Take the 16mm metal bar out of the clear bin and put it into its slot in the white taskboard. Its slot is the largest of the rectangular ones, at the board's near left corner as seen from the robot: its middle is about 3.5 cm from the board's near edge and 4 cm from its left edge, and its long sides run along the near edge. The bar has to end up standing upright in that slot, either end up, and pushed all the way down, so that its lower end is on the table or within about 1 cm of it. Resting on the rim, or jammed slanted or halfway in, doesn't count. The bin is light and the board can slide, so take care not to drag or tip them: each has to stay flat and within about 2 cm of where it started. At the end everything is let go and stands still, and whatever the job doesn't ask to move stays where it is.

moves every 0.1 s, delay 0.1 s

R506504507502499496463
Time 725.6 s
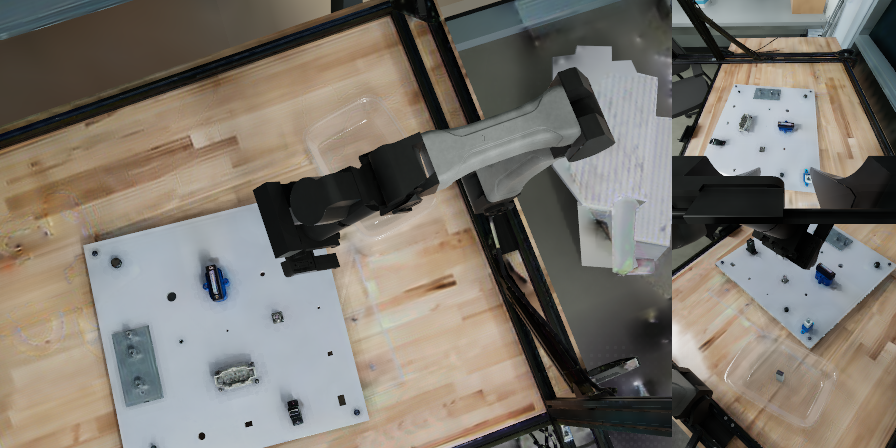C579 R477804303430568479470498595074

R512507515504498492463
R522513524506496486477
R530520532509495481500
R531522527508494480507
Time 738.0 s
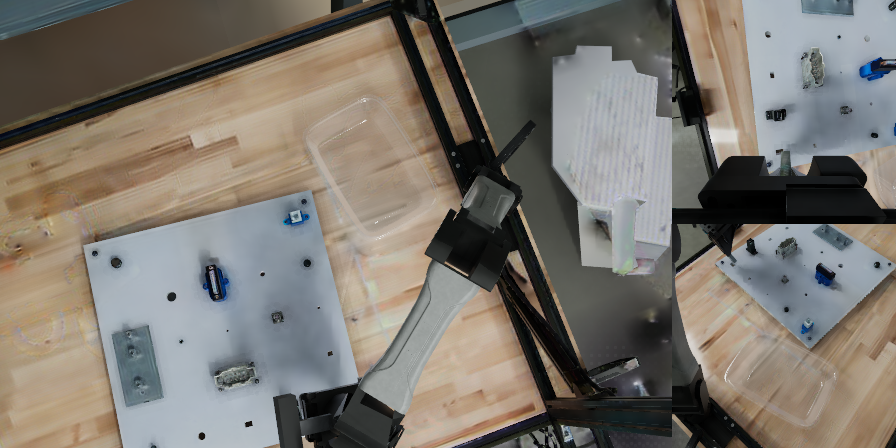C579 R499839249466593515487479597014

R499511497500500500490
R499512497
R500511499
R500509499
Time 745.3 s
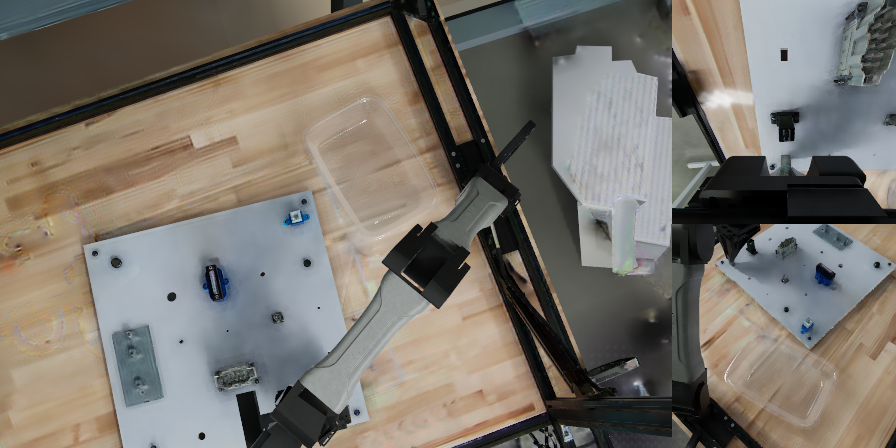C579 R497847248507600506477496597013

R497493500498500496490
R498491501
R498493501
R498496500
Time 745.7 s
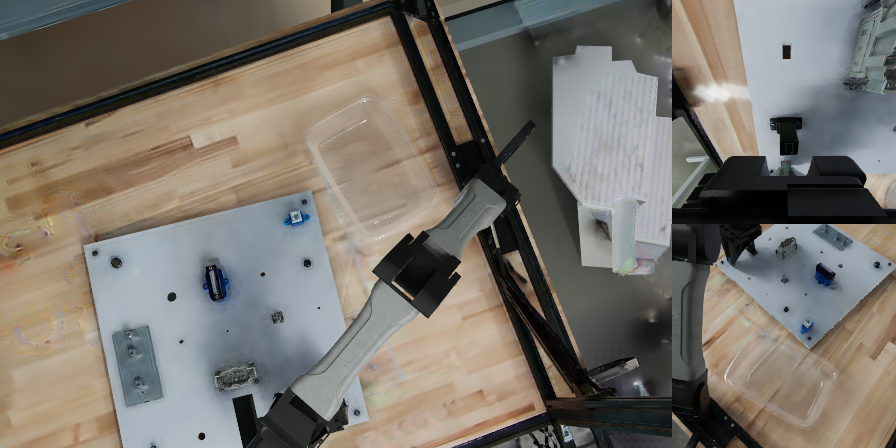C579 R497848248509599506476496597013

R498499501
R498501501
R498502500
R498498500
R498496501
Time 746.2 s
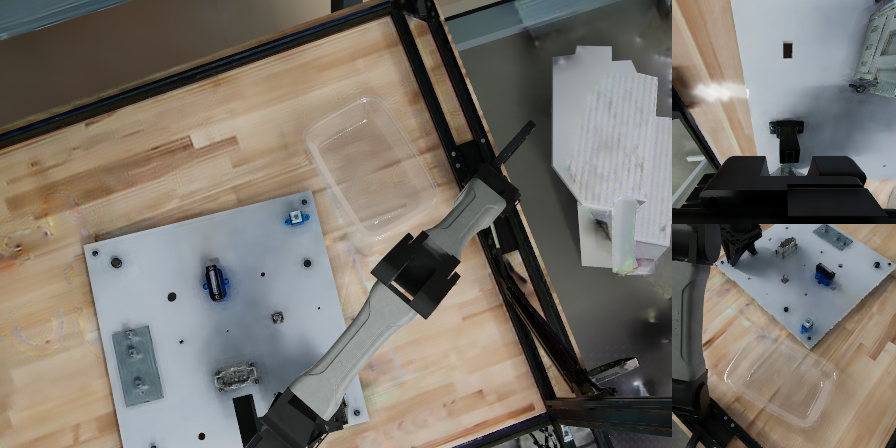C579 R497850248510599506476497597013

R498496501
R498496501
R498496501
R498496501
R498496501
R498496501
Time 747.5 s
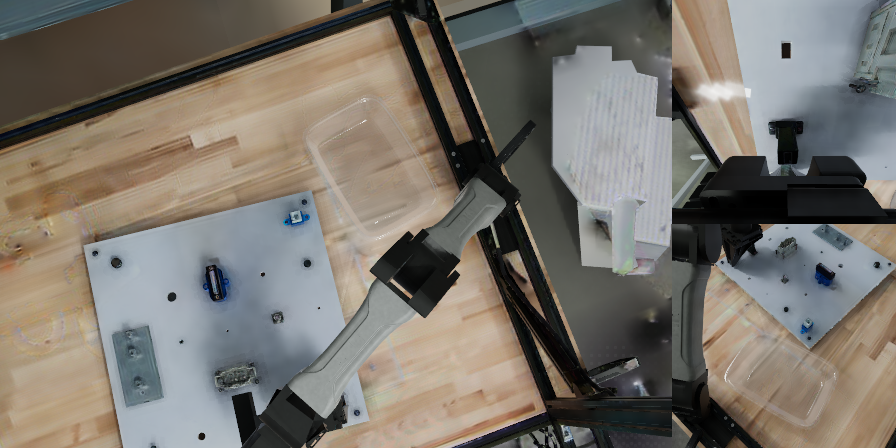C579 R497850248511599504477498597013

R498497500500500502518
R499497502
R500496503
R501497504
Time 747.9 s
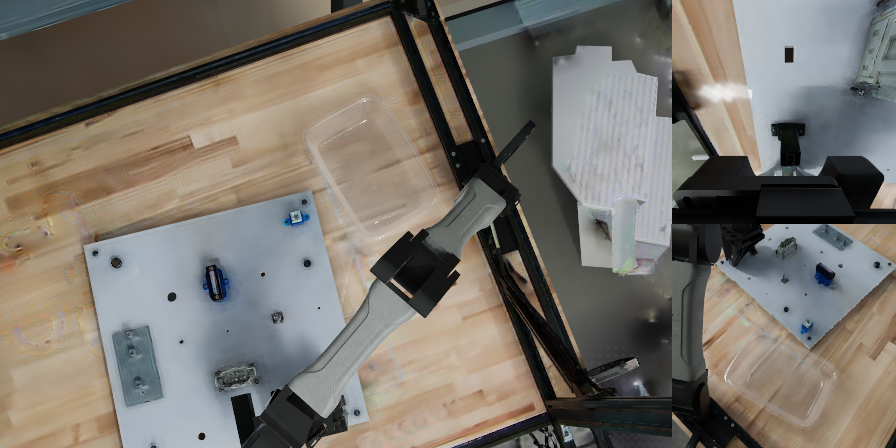C579 R496849247510599503477500597032

R501490504
R501484504501500502500
R501473504501500504500
R501462503500500507500
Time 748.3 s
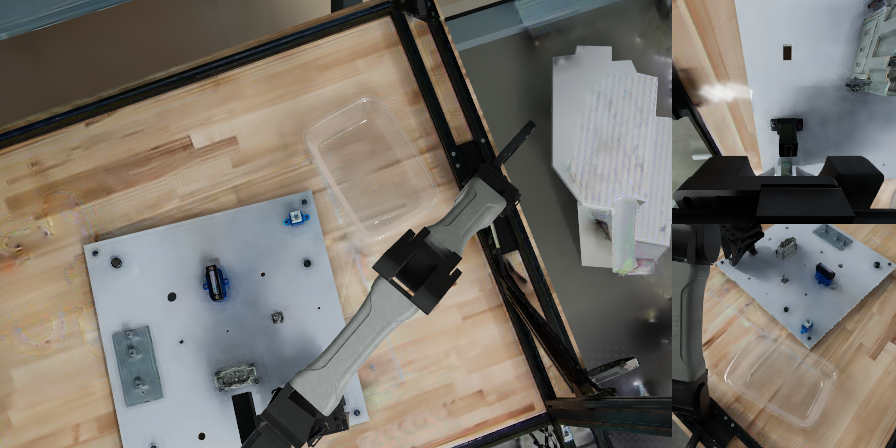C579 R497847248510599503477499597032

R504453508499500508500
R509450513499501508500
R513460520500501506500
R516475525502501503500
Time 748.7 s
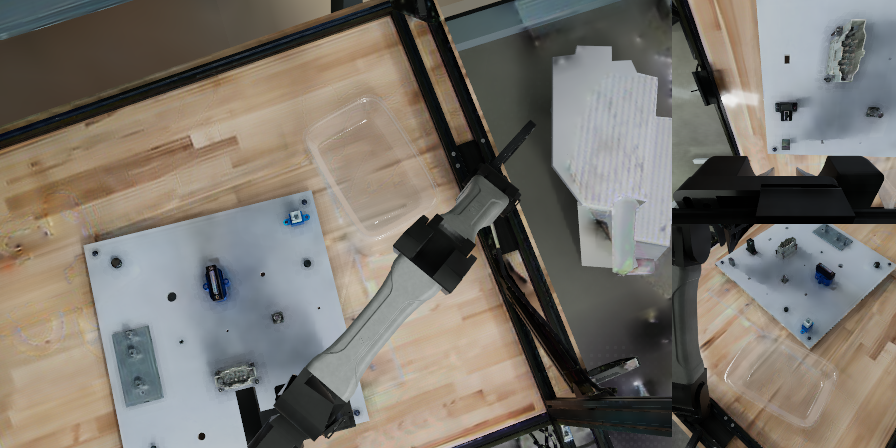C579 R499830249500600497476503597032

R513493520505501500500
R506504511505501499500
R500509503504501499500
R500509502504501499500
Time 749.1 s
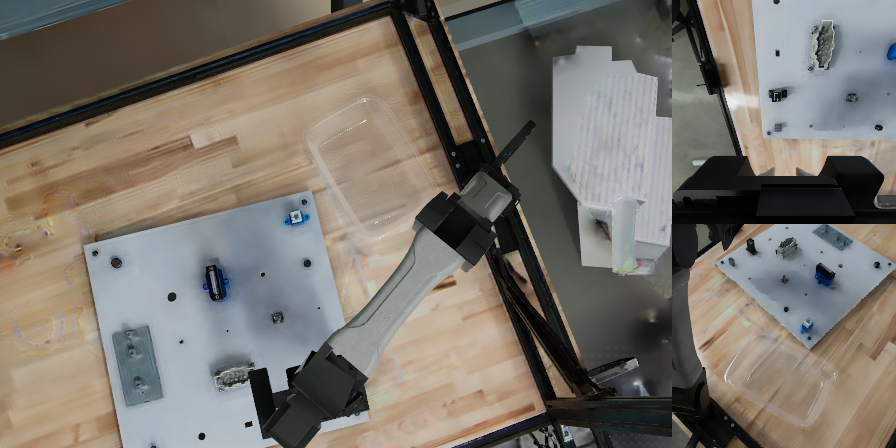C579 R502826254499600498476501597032

R500508502503501499500
R500508502503501499500
R500508501503501498500
R500507501
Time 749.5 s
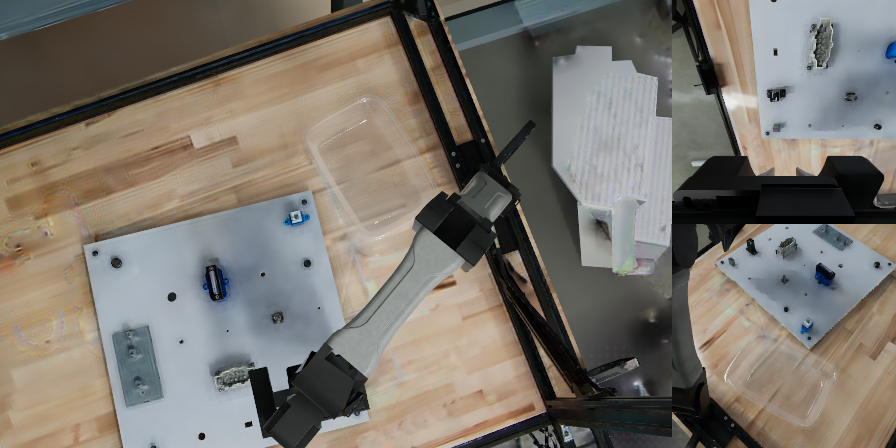C579 R502827254498600499477500597032

R500506500
R500505500
R500504500
hold
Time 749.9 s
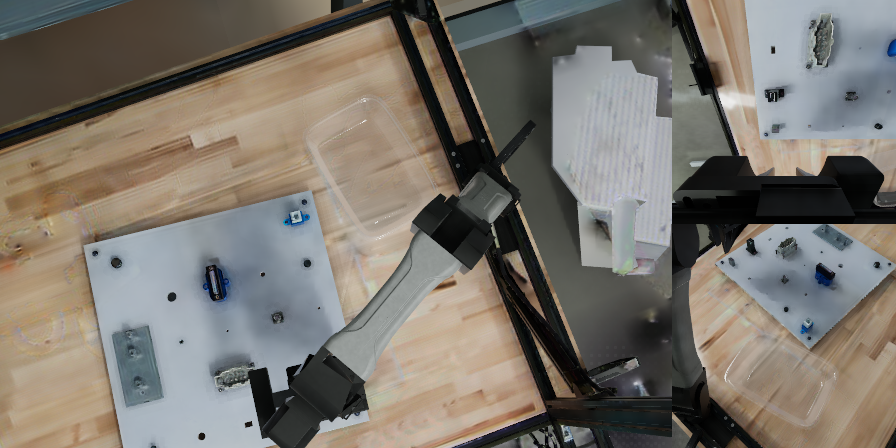C579 R502829255500600501477499597032

hold
R499497499
R499497499
R499498499
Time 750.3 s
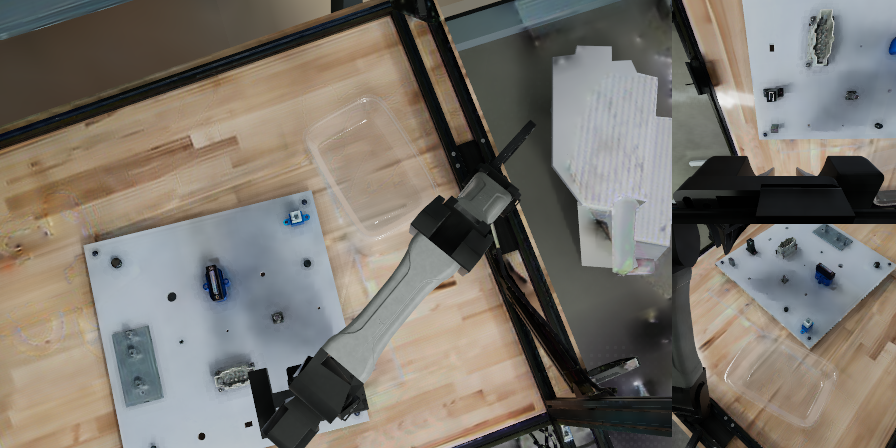C579 R502829255500600501477499597032

hold
hold
hold
hold
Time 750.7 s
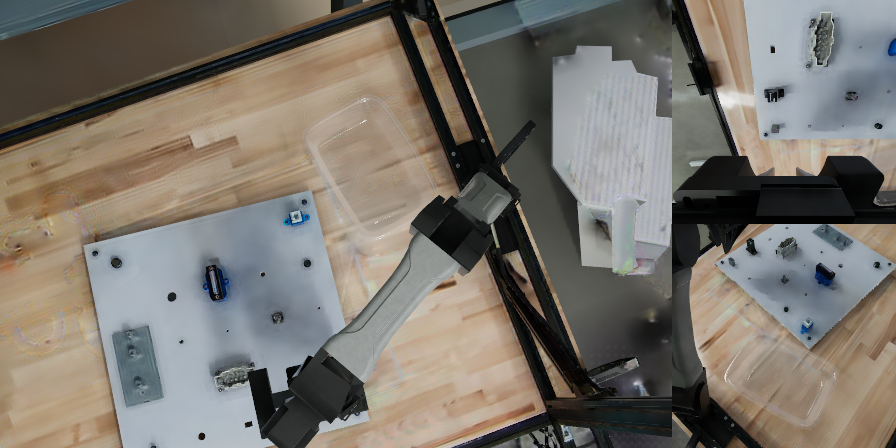C579 R502828254500600501477499597032

hold
hold
hold
hold
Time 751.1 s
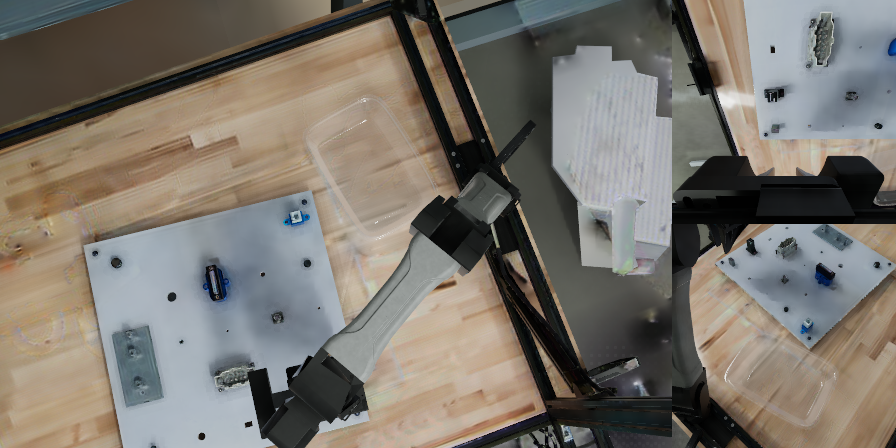C579 R502828254500600501477499597032

hold
hold
hold
hold
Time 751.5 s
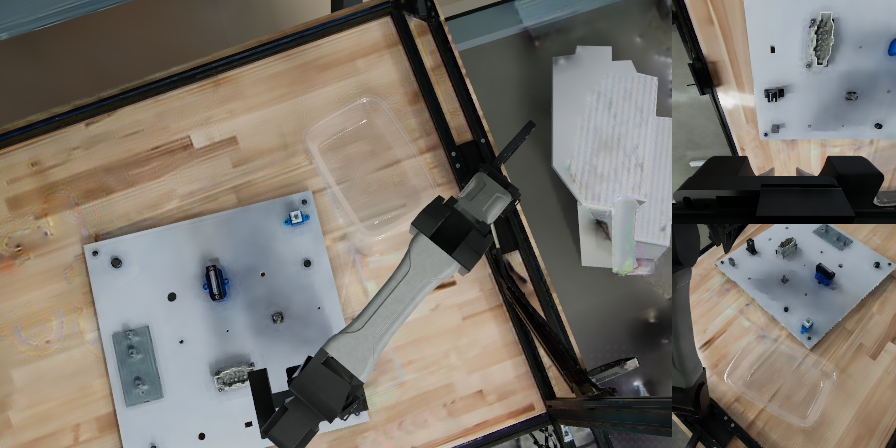C579 R502828254500600501477499597032

done
